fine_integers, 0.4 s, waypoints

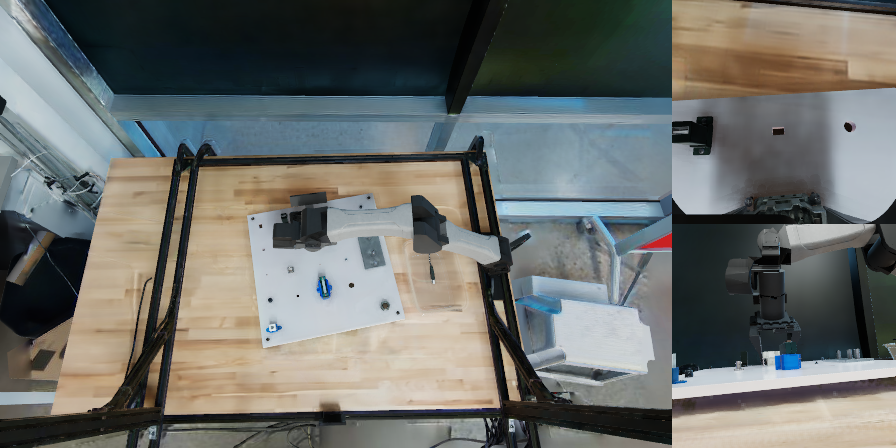R 500 -76 48, 6 -57 -82, -99 -11 1, 61. Camera 439 317 1078, 0 -39 -92, -100 2 -1
50011,-7634,4822,19850,-17712,6165,6081

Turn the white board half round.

47150,-9836,8624,17335,-19852,6581,2066
